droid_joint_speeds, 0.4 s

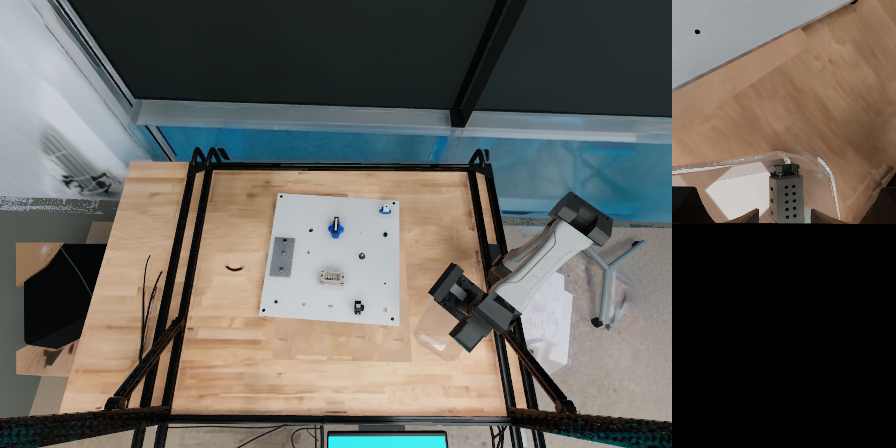R joints 47 81 48 -71 31 86, 140 78 63, 22 -51 -83, -62 -73 29, 44. Camera 466 309 1032, 0 -42 -91, -100 -2 0

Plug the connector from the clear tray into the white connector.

[0.01, -0.06, -0.13, 0.10, 0.02, -0.06, 0.38]
